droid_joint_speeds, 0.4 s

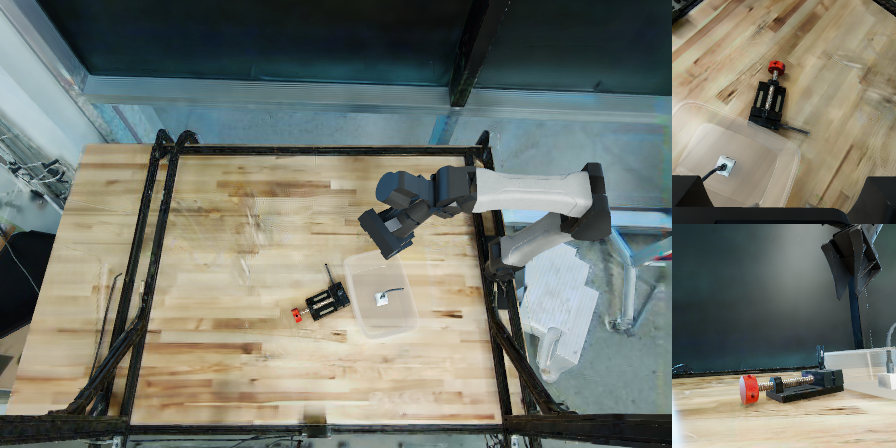R joints -6 78 71 -51 -17 -39, 318 -8 183, 54 24 -81, 58 -80 15, 41. Camera 425 339 1054, -1 -41 -91, -100 0 1

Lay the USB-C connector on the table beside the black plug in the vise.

[-0.29, 0.27, -0.09, -0.35, -0.74, -1.50, 0.61]
